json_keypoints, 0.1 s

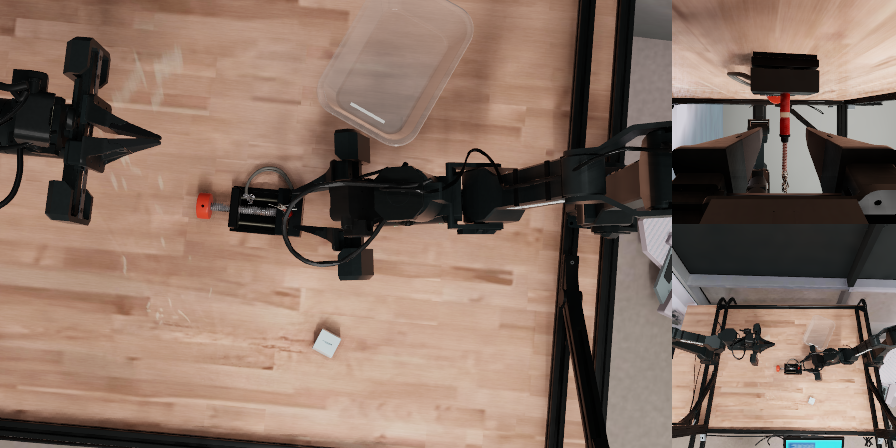R 392 48 76, 92 11 -38, -12 99 0, 41. Camera 336 136 1054, 1 -7 -100, -100 -10 0
{"arm": {"points": [282.1, 34.4, 122.3, 395.9, 17.7, 76.3, 388.2, 78.4, 76.0]}}

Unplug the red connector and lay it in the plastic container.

{"arm": {"points": [289.0, 35.4, 119.8, 402.9, 18.5, 74.2, 395.4, 79.1, 73.9]}}
